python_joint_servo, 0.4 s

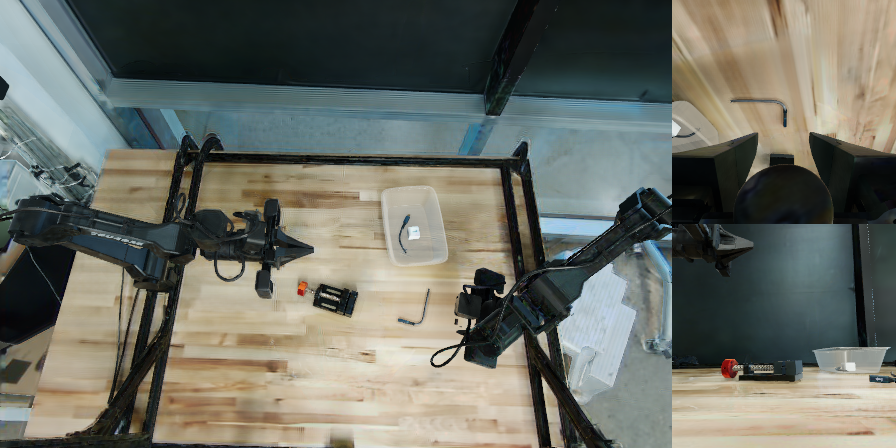R joints 37 69 52 -59 17 47, 215 102 139, 36 -8 -93, 21 98 0, 47. Camera 471 300 1057, 2 -41 -91, -100 -3 -1
arm.servo_j([0.646, 1.206, 0.905, -1.024, 0.290, 0.824])
arm.gripper.move(0.047)

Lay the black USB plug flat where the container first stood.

finish()
